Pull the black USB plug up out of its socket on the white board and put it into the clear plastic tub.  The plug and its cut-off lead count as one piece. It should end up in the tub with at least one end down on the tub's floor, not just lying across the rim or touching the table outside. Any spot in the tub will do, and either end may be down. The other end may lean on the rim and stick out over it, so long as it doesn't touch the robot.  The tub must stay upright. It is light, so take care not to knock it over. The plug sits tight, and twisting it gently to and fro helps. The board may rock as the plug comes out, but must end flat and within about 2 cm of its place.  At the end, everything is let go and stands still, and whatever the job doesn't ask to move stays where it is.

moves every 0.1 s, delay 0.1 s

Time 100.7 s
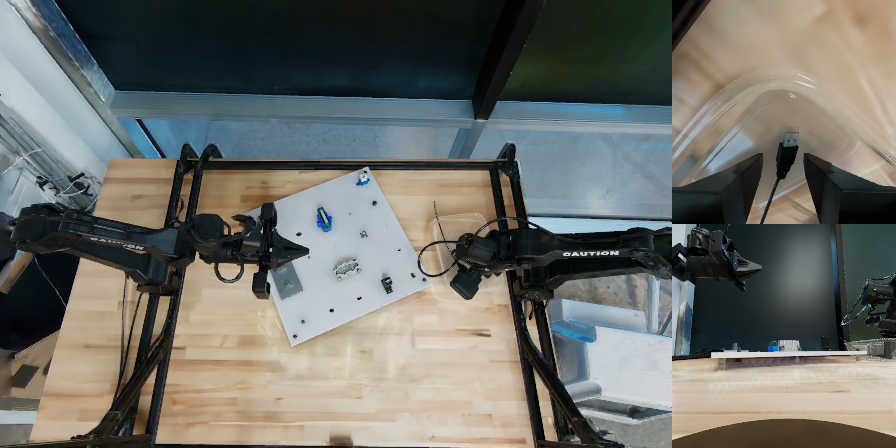C565 R579757337480596519435501424036

hold
R500488500
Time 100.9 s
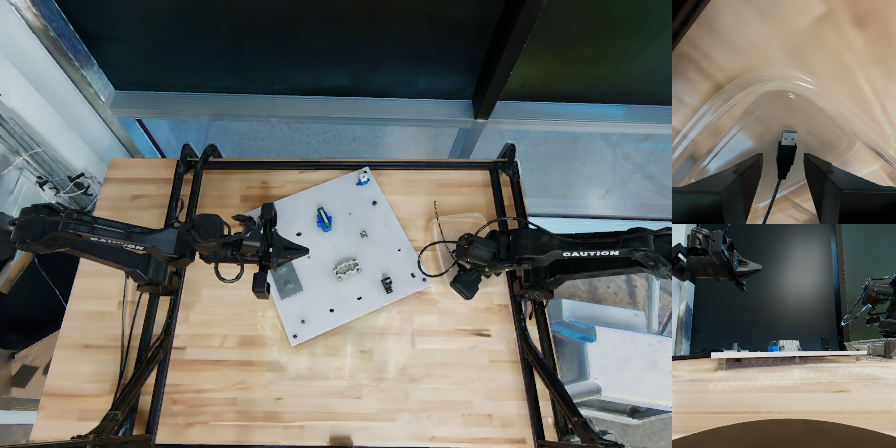C565 R579757337480596519435501424036

R500475500
R498457501500500500512
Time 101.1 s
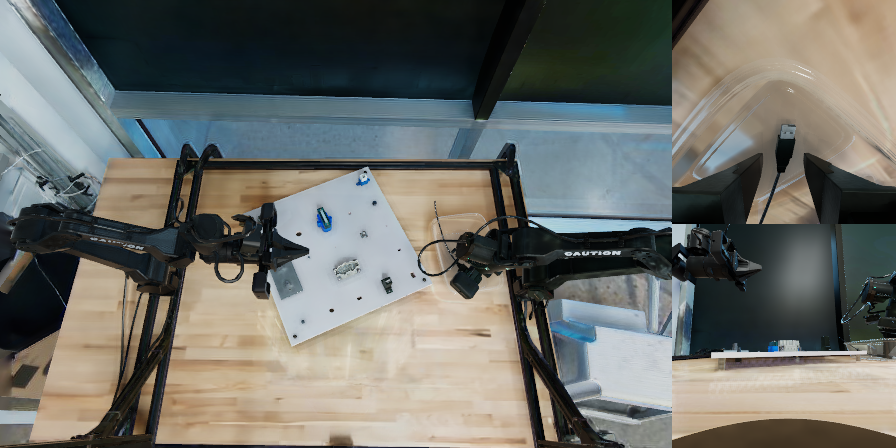C565 R579752337480596519435502424036

R497447501500500500512
R491443501500500501523
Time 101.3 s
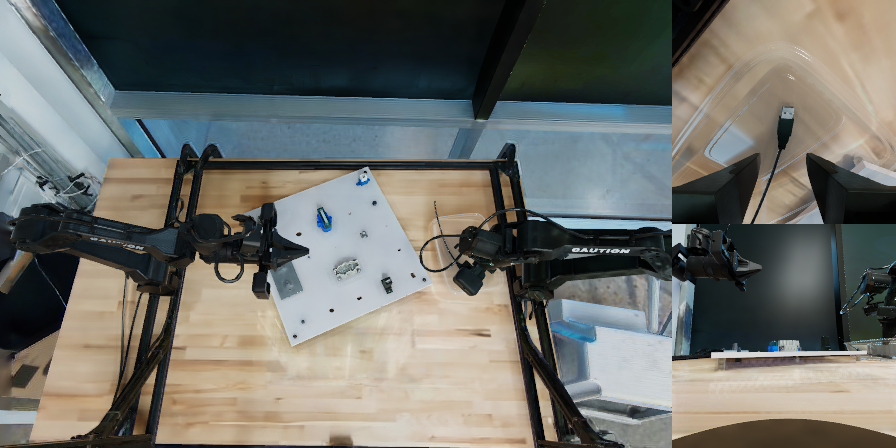C565 R578742338480596519435501424047

R489446500500500500517
R492468500500500500510
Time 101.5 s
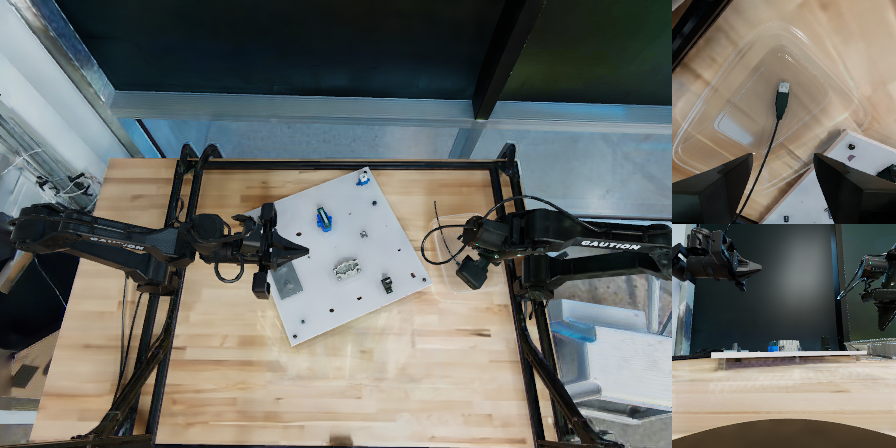C565 R575731338479596519435501424062

R497490500
R500500500
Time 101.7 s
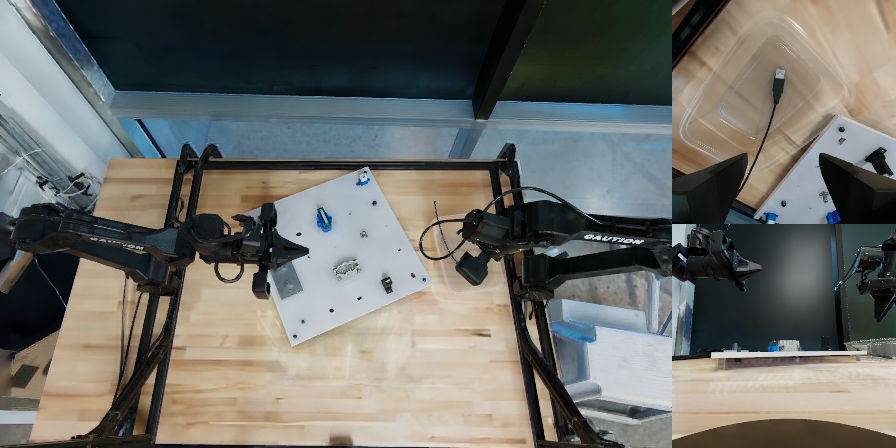C565 R575728338480596519435501424063

hold
hold
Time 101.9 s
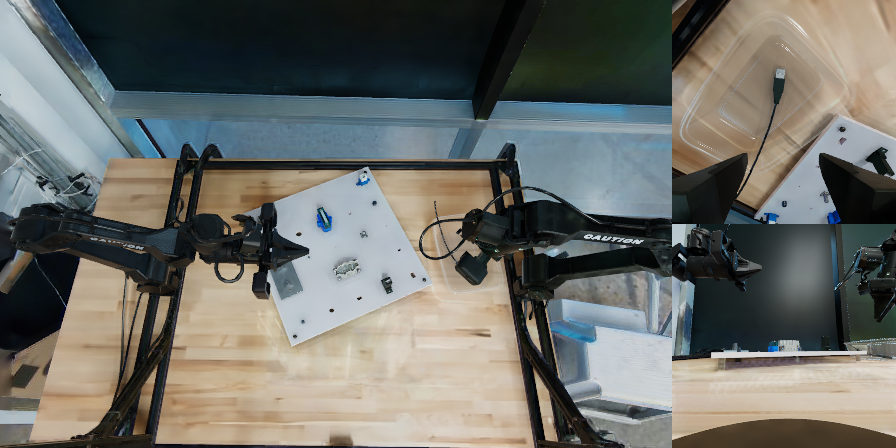C565 R575728338480596519435501424063

hold
hold
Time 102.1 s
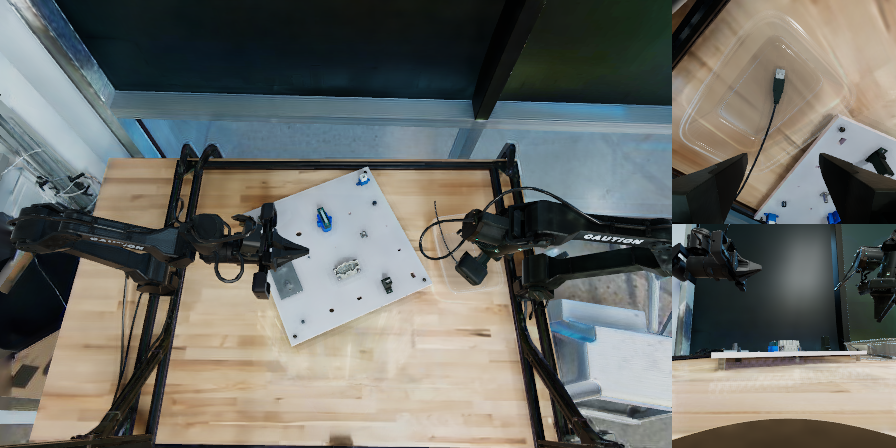C565 R575728338480596519435501424063

hold
hold
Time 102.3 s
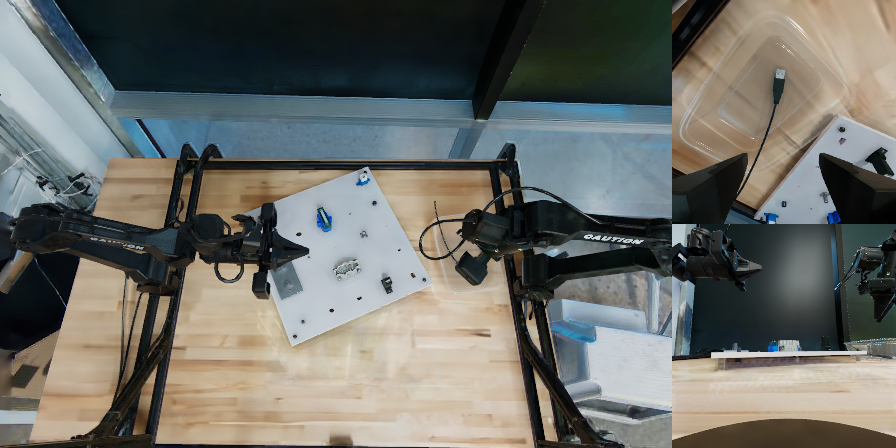C565 R575728338480596519435501424063

hold
hold
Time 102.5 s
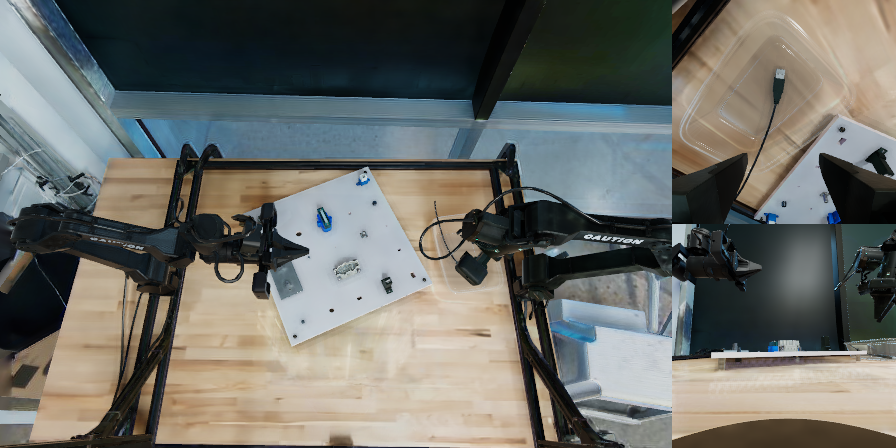C565 R575728338480596519435501424063

hold
hold
